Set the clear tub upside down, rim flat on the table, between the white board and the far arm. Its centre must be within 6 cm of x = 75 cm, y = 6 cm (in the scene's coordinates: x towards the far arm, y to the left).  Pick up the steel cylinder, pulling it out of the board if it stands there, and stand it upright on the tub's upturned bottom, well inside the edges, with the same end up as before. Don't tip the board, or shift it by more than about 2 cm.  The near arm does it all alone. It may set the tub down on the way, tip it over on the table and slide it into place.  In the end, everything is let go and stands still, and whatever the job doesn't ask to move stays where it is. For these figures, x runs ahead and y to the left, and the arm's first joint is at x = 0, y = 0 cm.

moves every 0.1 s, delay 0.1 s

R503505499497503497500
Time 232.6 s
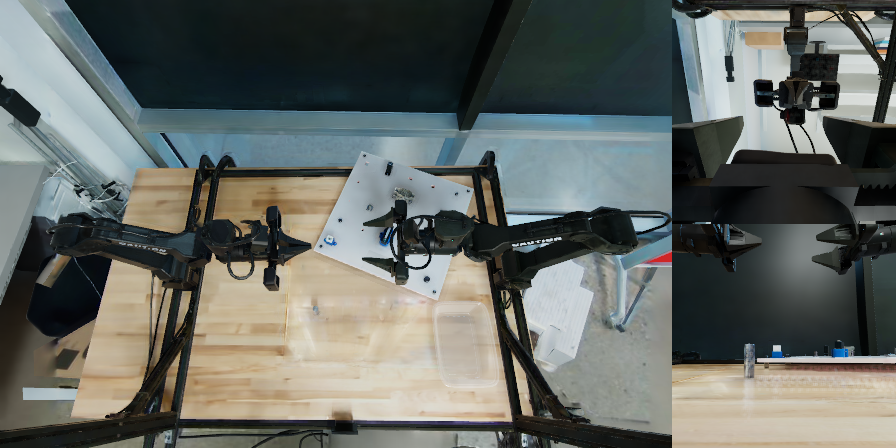C565 R512698328401512509491499400080

R506510498494506494500
R509517498491509490495
R510520498490510488495
R511522496489511487493
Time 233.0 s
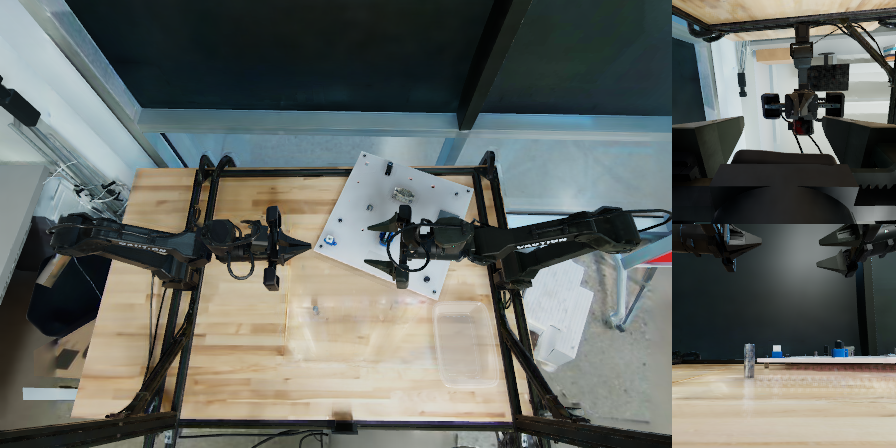C565 R515702327404523517481492402077

R511521495489511487495
R512521496489511487494
R512521496488512487500
R512521495489511487494
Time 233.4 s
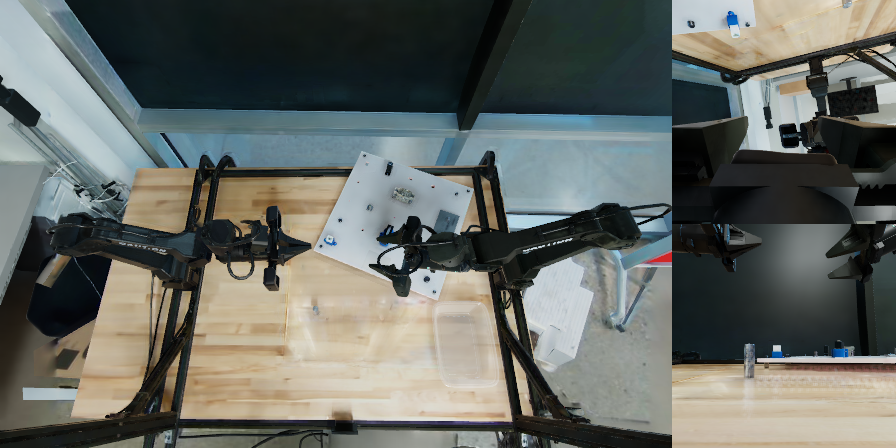C565 R519710325413542526464482408070

R512520495489511487500
R513520494489511487494
R513519492489511488500
R513519492489511487494
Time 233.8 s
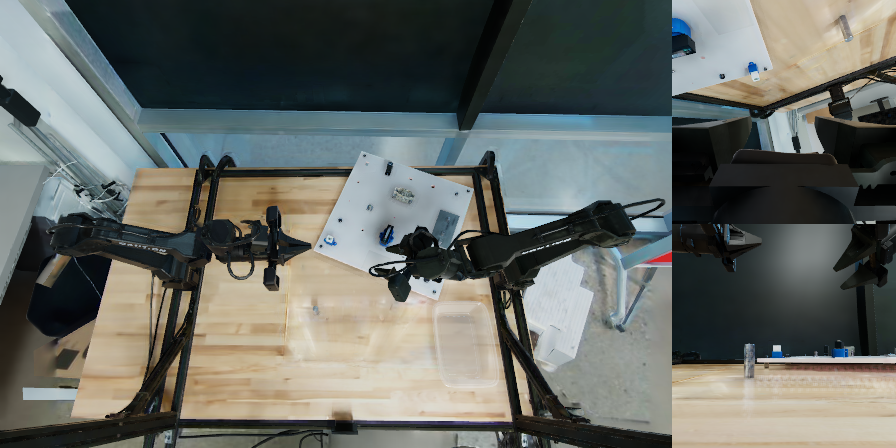C565 R524718323427561531446477419063

R513518492489511487500
R514517492489512487494
R514517490489512487500
R514516488489511487494
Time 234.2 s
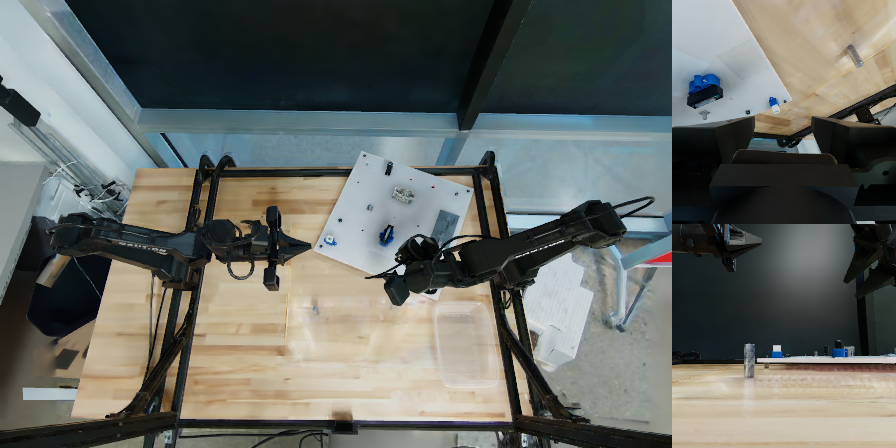C565 R530724319444577531430476433056

R514516489489511487500
R515515488488511487494
R516514487488511487500
R515512486489511487494
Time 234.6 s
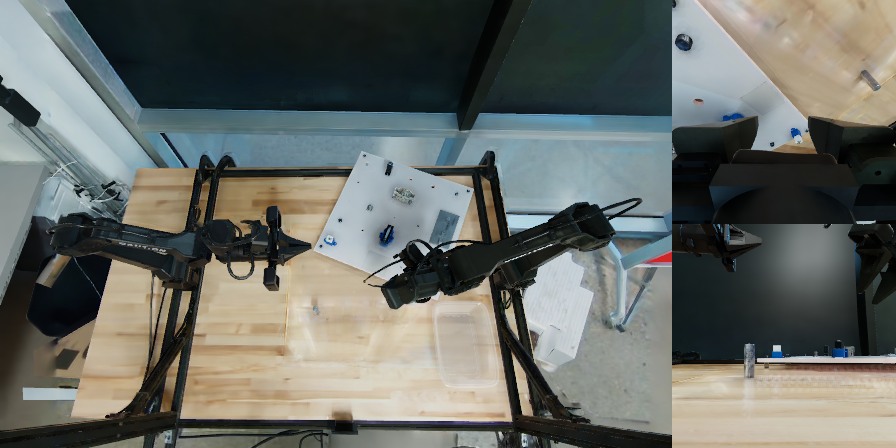C565 R535729315463590526416481449049

R515512486490511487500
R516511486489511487494
R517511485489511486500
R516510485489511486494
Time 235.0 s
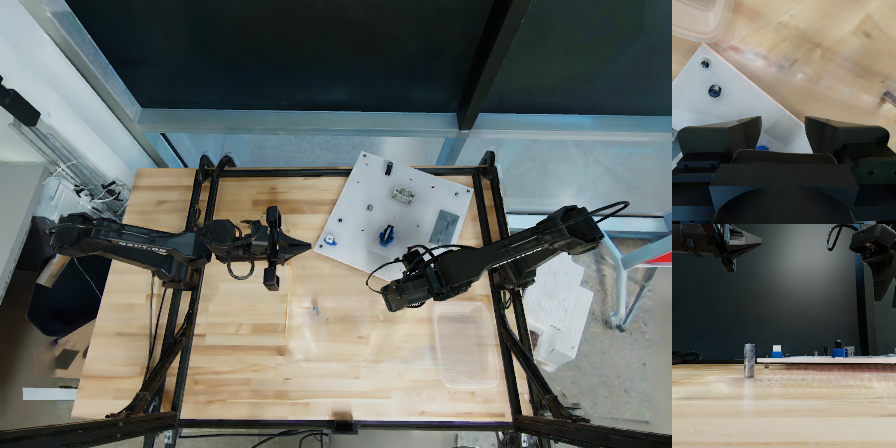C565 R541734309483597516407490465042

R516510485490511486500
R516510485490511487500
R516509484489511487500
R515508484489511486500
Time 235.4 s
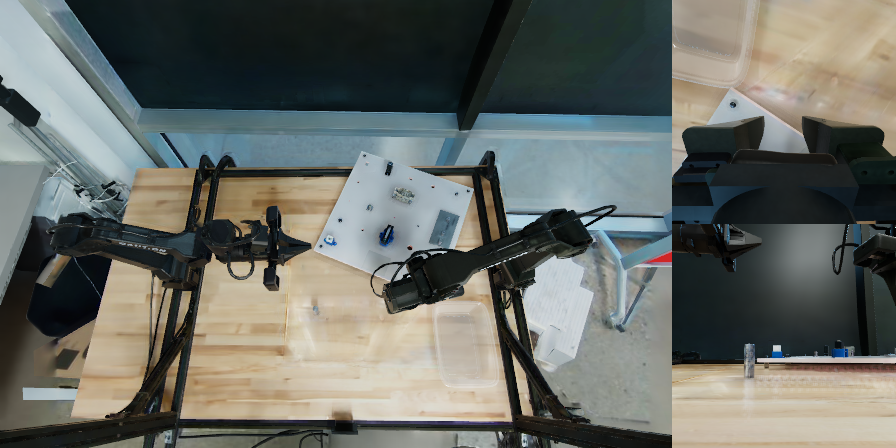C565 R547737303503600503402503481038

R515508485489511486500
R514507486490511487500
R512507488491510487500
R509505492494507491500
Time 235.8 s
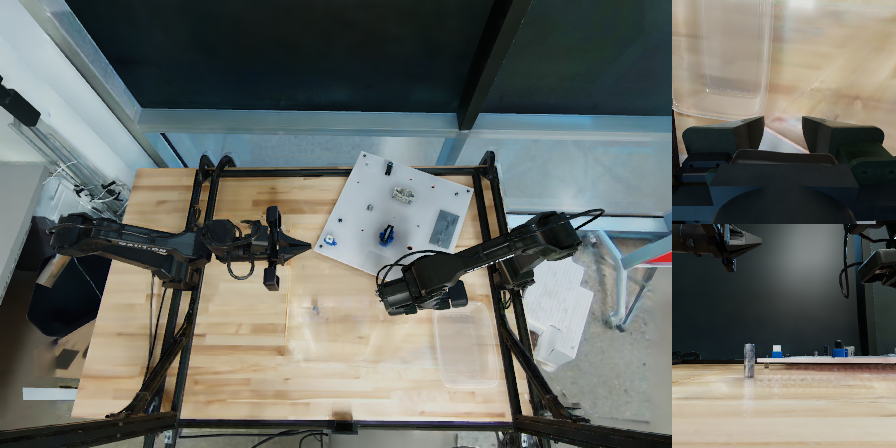C565 R552740297520597487402519495038

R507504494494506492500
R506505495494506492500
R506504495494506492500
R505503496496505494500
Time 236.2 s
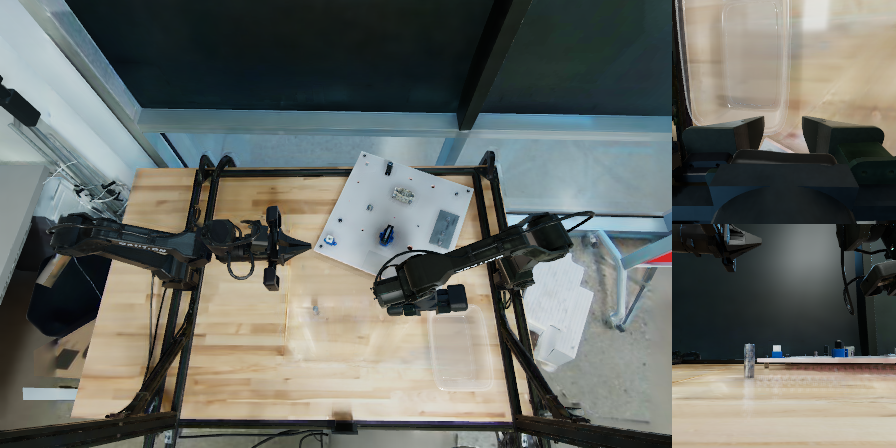C565 R554742295528593477404530501038

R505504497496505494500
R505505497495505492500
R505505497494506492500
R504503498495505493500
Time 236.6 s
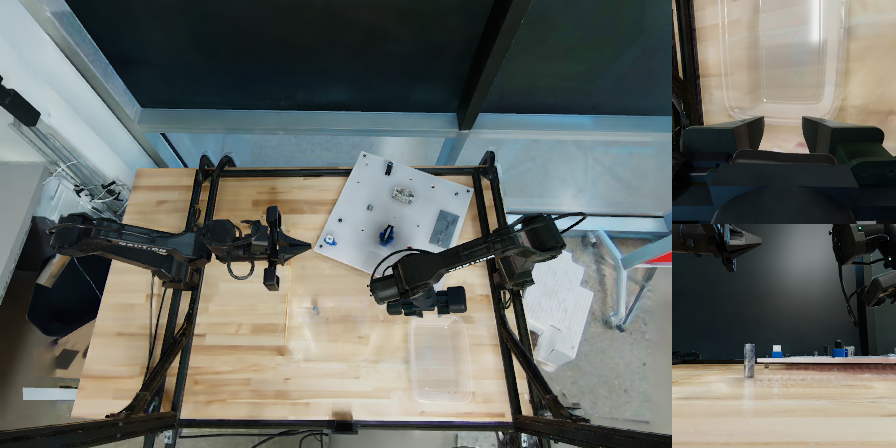C565 R555743294535588469408538506038

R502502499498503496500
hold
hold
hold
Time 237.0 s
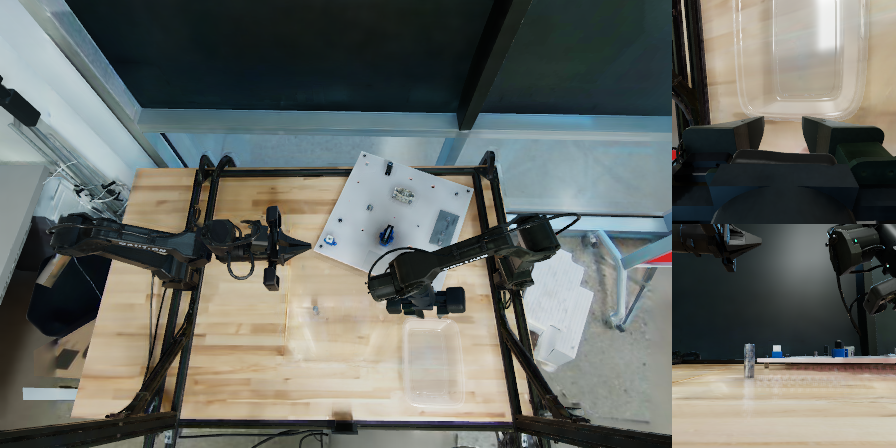C565 R556744293538586465410543508038

hold
R489492499498502501500
R477485498496503502500
R469489492494504502500
R471498488494504501500
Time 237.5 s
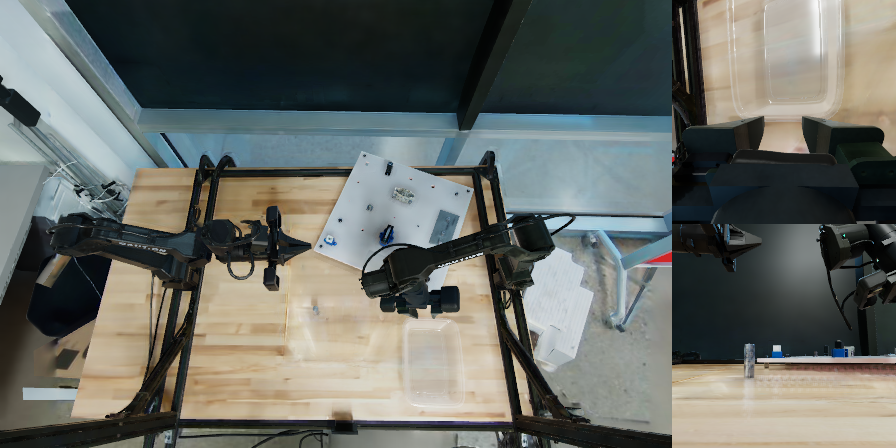C565 R550741293535585461410542510038

R475501487494503500500
R486501492497502500500
R489502493497502500500
R490504493497502500500
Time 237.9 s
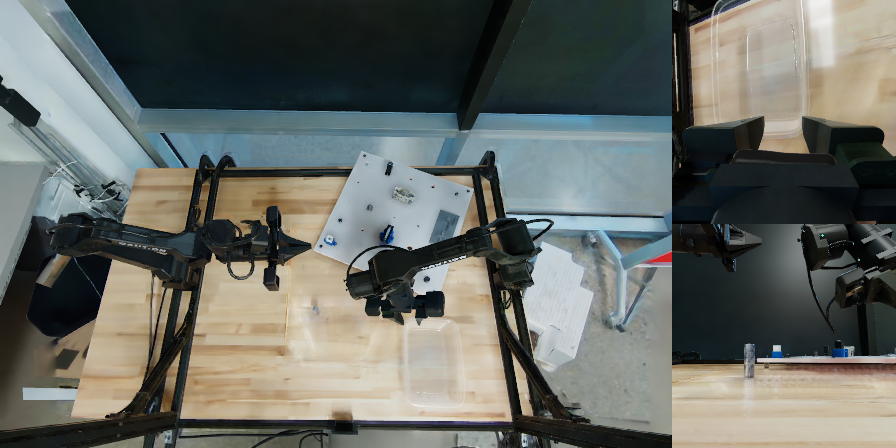C565 R541741289533583454410542511038

R489504492497501500500
R492503493498501500500
R493502495
R494502496498501499500
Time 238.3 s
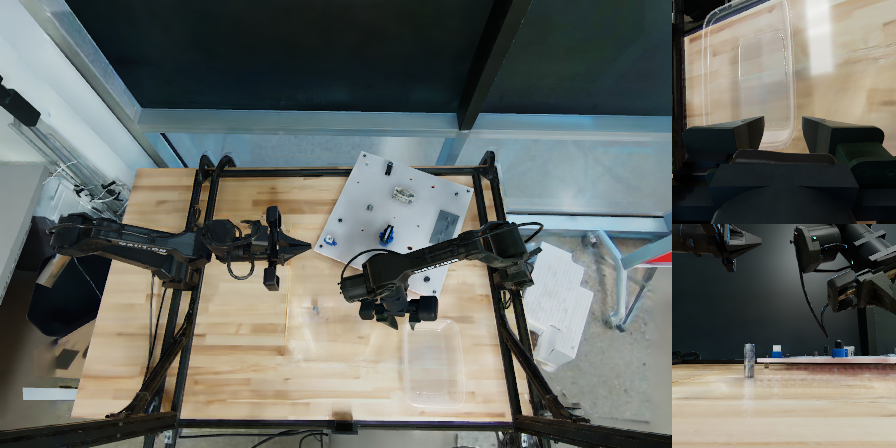C565 R537742286532581451410542511038

R495502496
R496502496
R495502497499500500500
R496502497498500500500
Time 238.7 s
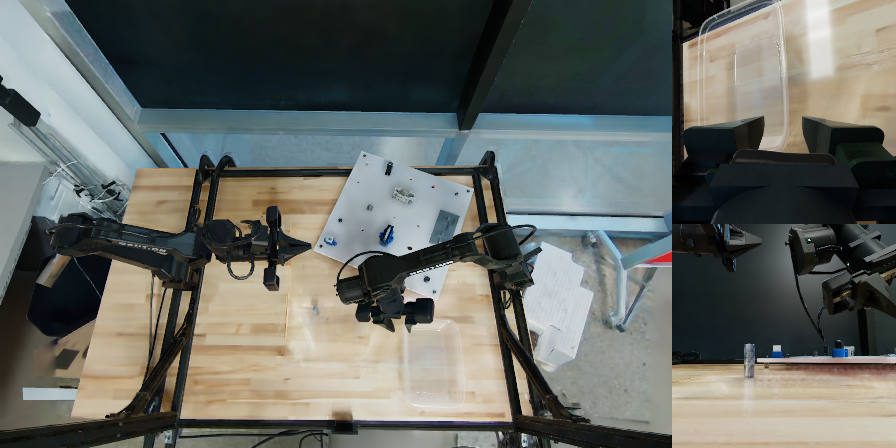C565 R535743284532580449410543511038

R498501498
hold
hold
hold
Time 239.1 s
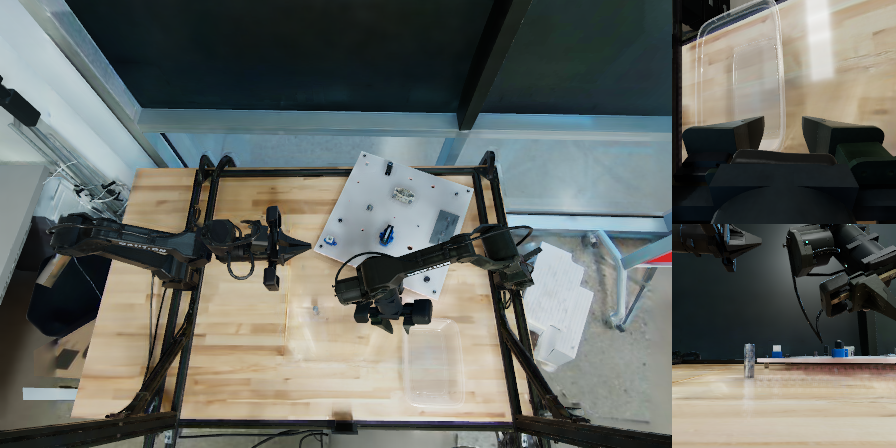C565 R535744284532579448411543511038

R505512496
R510525492
R512532490
R512530490
R508517494500501500463
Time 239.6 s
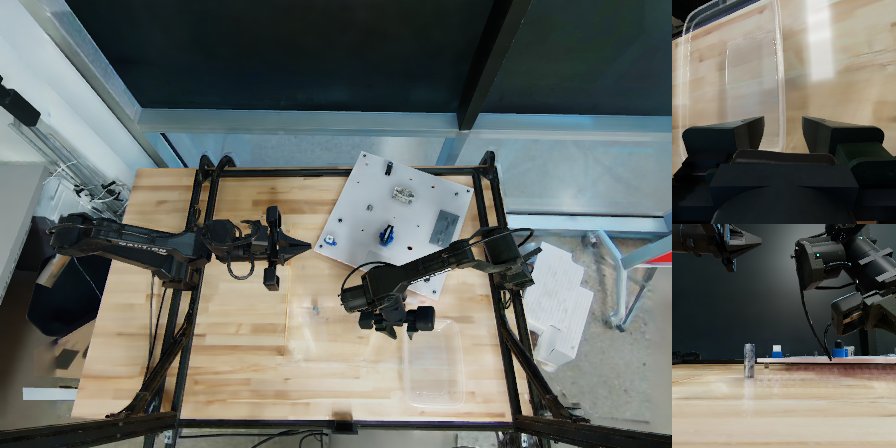C565 R538753281532579448410543510038

R503506498500501500463
R500500500500500500476
hold
hold
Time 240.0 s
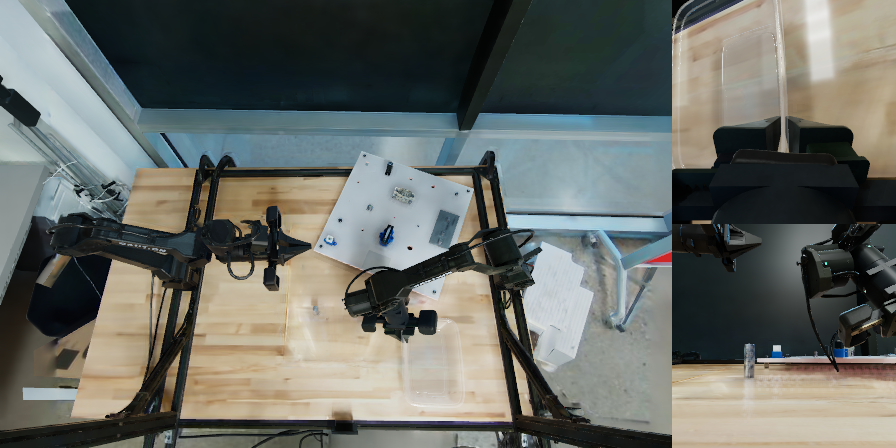C565 R540756280532579448410543511004

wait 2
R500495500500499504497
R499488501500498508497
R495481503500496513497
R493477504501495515497
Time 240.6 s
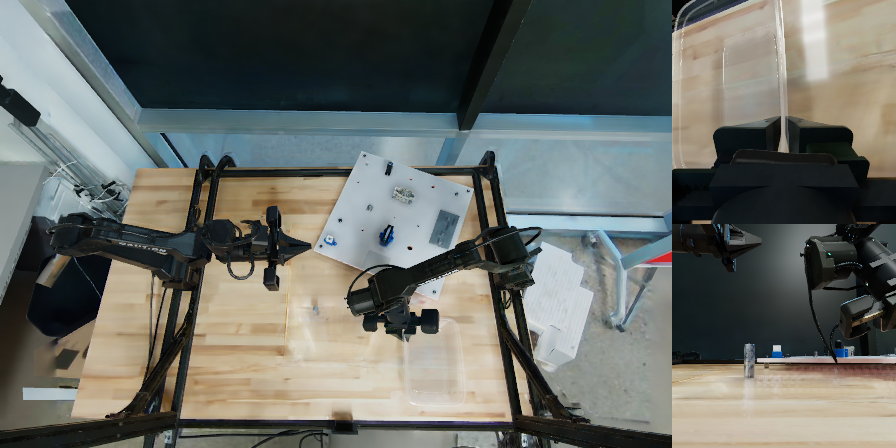C565 R539753280527581449407537509004

R489475504502495516497
R488474505503495516497
R485474504503495517497
R485474504503496517497
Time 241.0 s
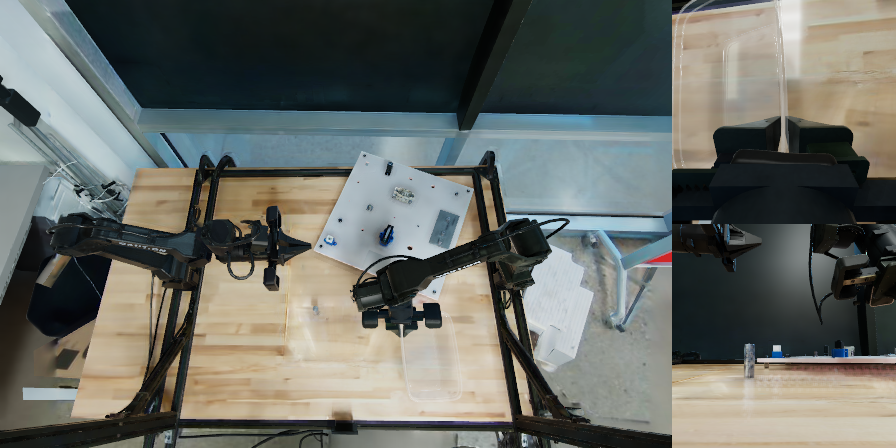C565 R535743282512587453401516503004

R491485503502498509497
R497495501
hold
hold
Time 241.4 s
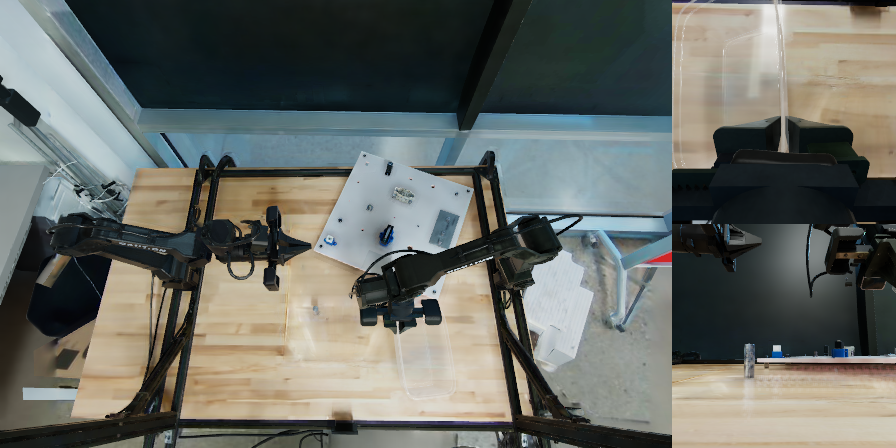C565 R532737283504589455400505501004

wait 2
R493490501502498507497
R486480502503497513497
R480473502504496518497
R477473502505495519497
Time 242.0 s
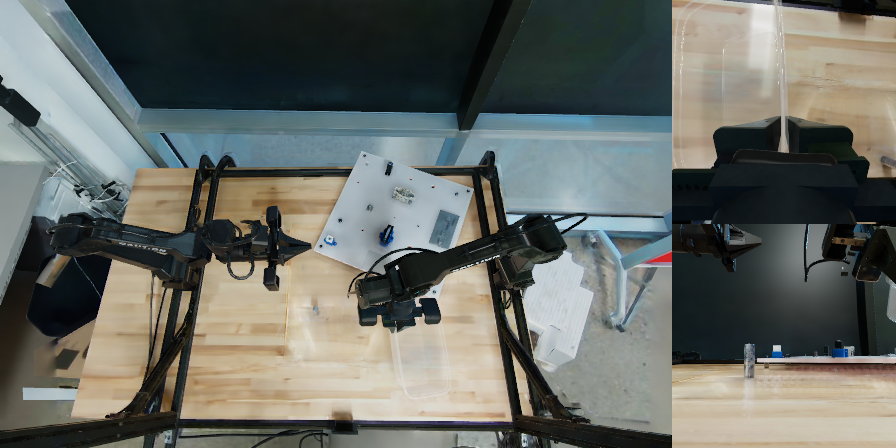C565 R529733283495590457400493498004

R476473500506495520497
R476474499507495520497
R476476498507496520497
R475478498506496519497
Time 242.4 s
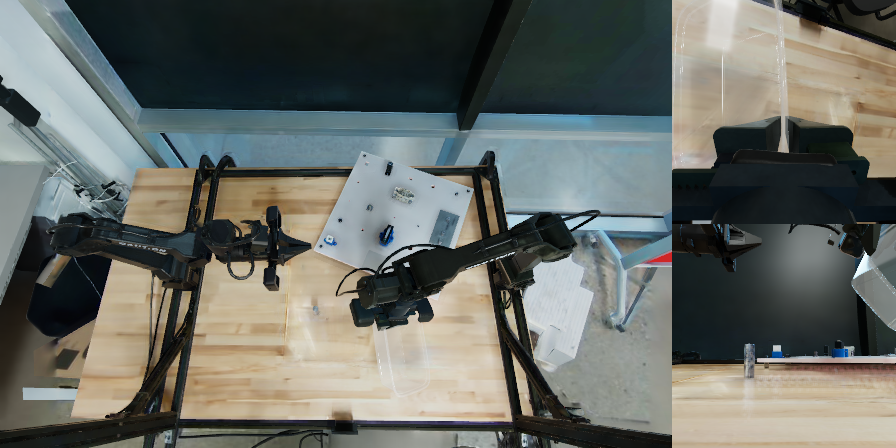C565 R520722283473589464406468489004

R476480497506495519497
R476480497506495519497
R476483497507496519497
R475485497507496519497
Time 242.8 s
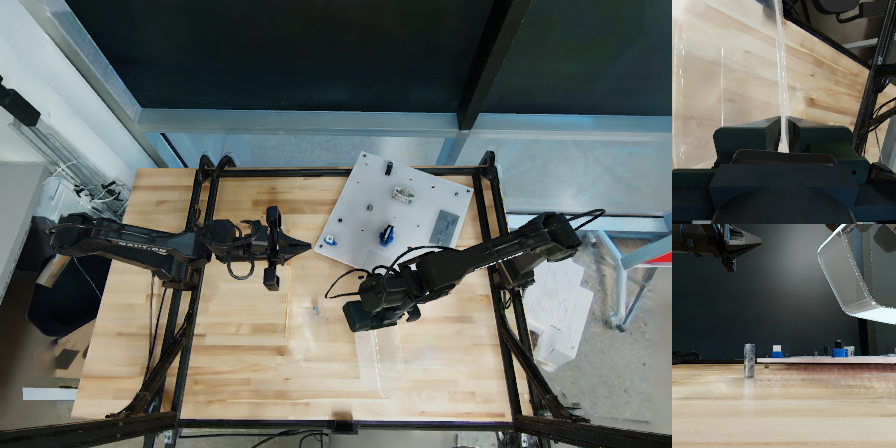C565 R510715282453582469419446479004

R475487496507496519497
R476487497507496520497
R476490497506495519497
R476492497507495519497
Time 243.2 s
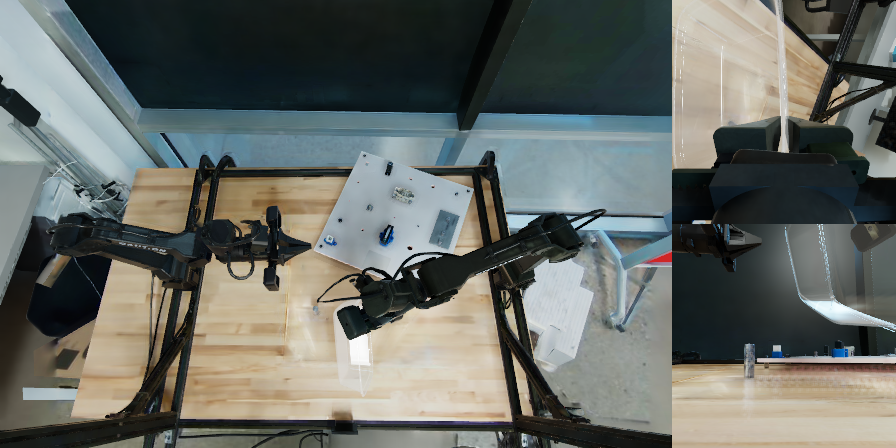C565 R500710280434570472437429469004

R476493498507496519497
R476495499507496519497
R476497500507496519497
R476498501507496519497
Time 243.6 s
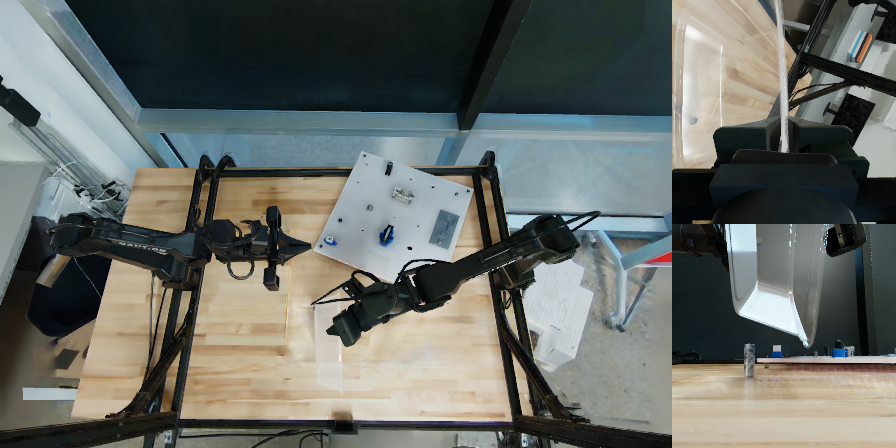C565 R491708279420553473460418458004

R476500502507496519497
R475501504508496519497
R476503506508495519497
R476505506508495519497
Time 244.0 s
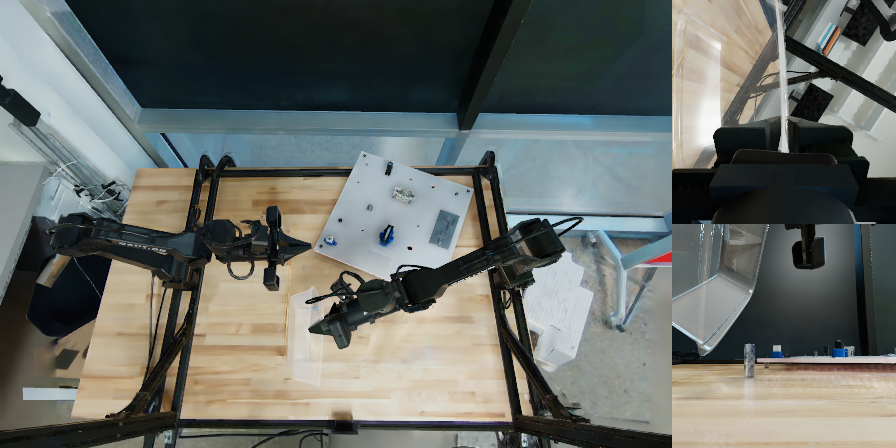C565 R481708281410533472485416448004

R476507507507495519497
R476508509508495519497
R476510510508495518497
R475510512509495518497
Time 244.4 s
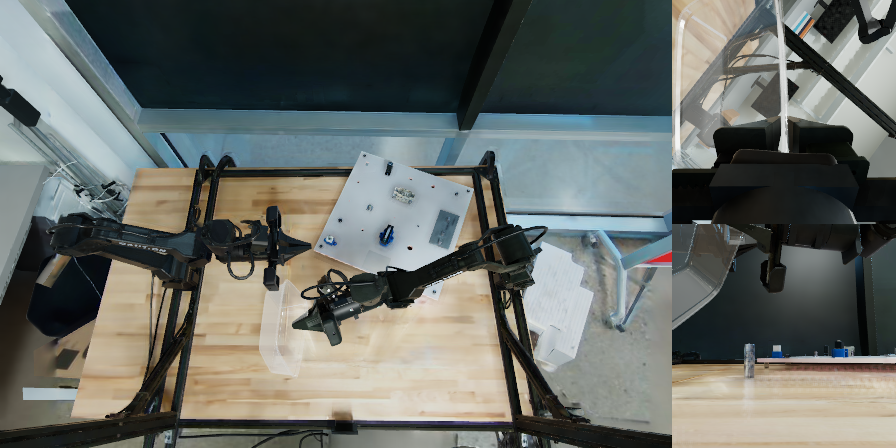C565 R471712284406512467511422439004

R475512514510494518497
R476513516510493518497
R477515517510493517497
R479514516510494514497
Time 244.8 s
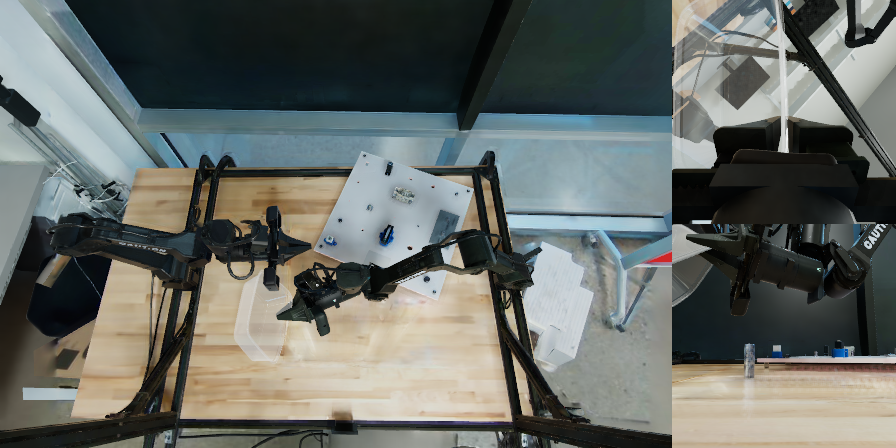C565 R461718290409494459534435432004

R486510511507495510497
R489508508507495507497
R490508507507495506497
R490507507507496506497
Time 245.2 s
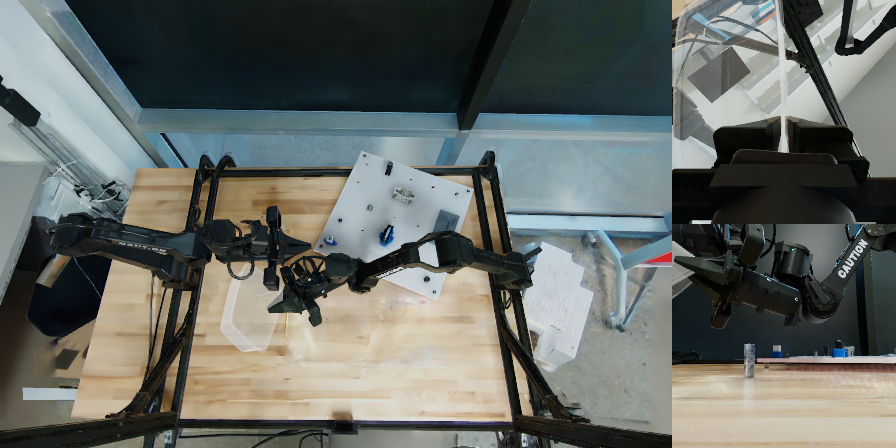C565 R456723295414487451548448429004

R492507507505497504497
R494505504504497503497
R497503503503498502497
R497502501504498502497
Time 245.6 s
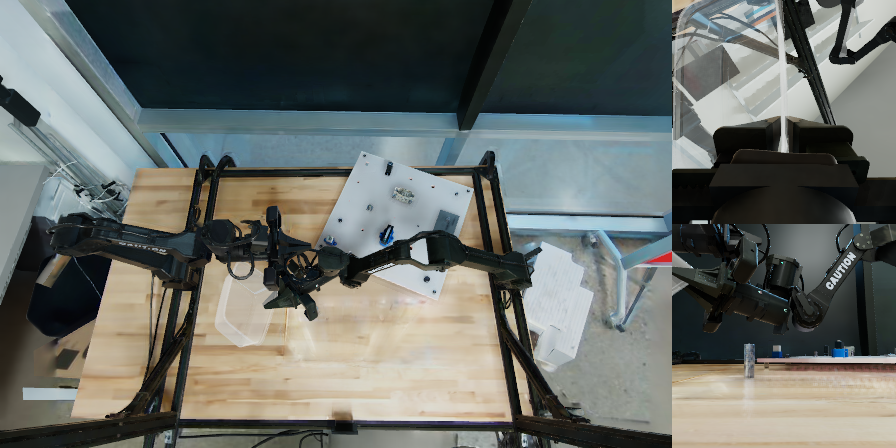C565 R453725297417486446554456428004

R496503501505497501497
R495505500506496501497
R496505500507495501497
R496504501507495501497
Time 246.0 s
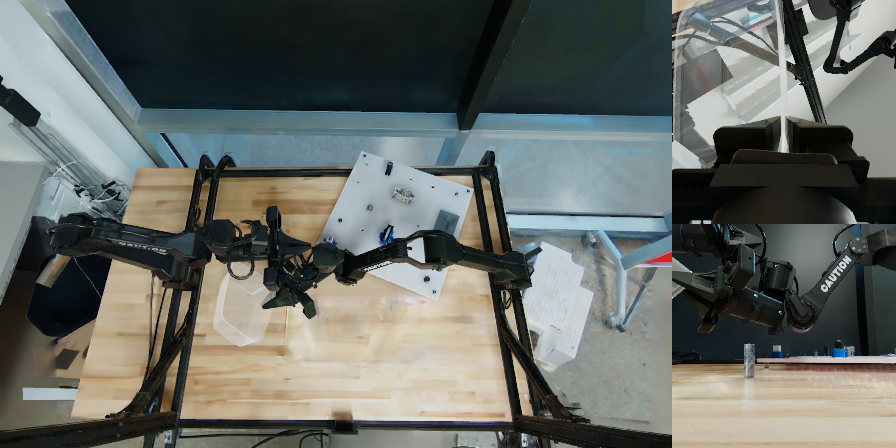C565 R451727297420488442558461428004

R497502501504497501497
hold
hold
hold
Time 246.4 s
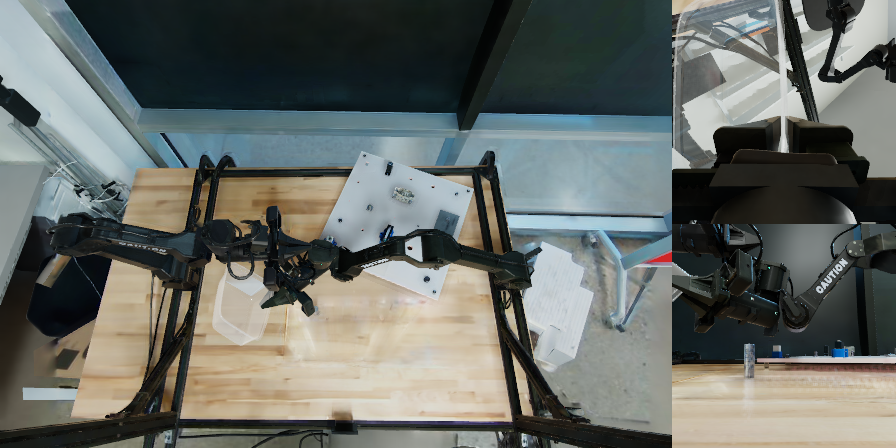C565 R450728298422491438561466429004

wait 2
R501505502
R502510503
R502514504
R502514503
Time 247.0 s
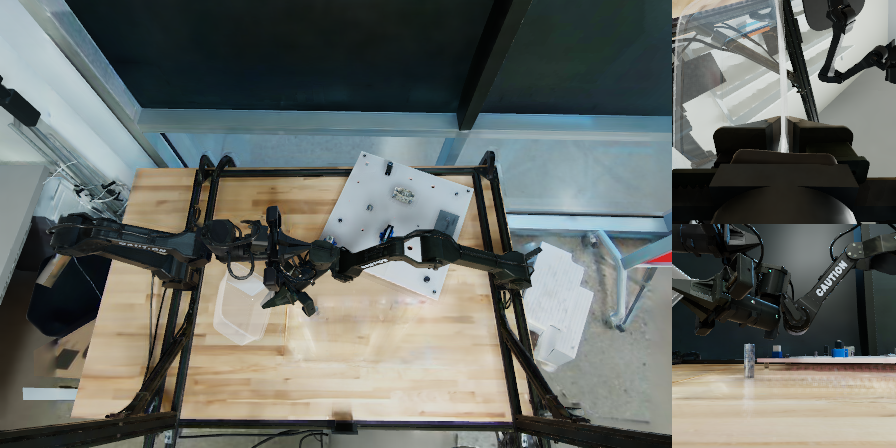C565 R451730298422490438561466428004

R503512505504500497514
R504514508508500494507
R506518511513500491518
R507518513516500490512
